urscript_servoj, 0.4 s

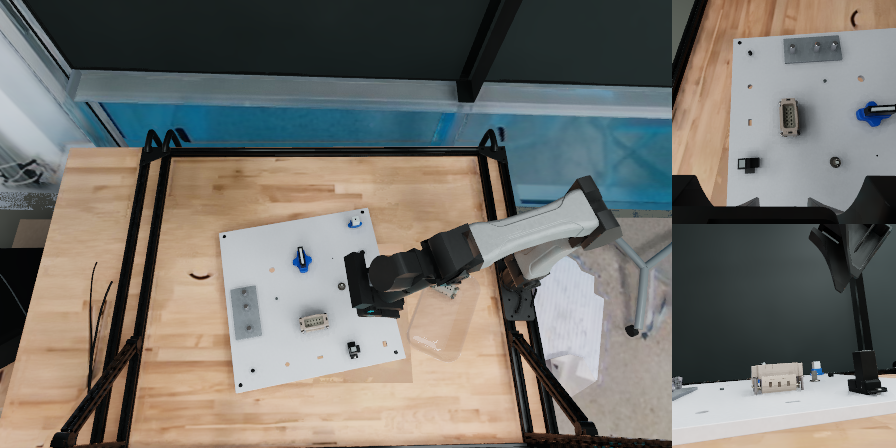R joints 15 89 77 -40 3 7, 371 98 182, 61 11 -79, 14 -99 -3, 43. Camera 462 314 1072, -2 -40 -92, -100 1 2
servoj([0.2701, 1.5549, 1.3518, -0.7052, 0.0543, 0.1196])
rq_move(108)

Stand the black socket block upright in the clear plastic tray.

servoj([0.4195, 1.8589, 1.5207, -0.7881, 0.0702, 0.1894])
rq_move(106)
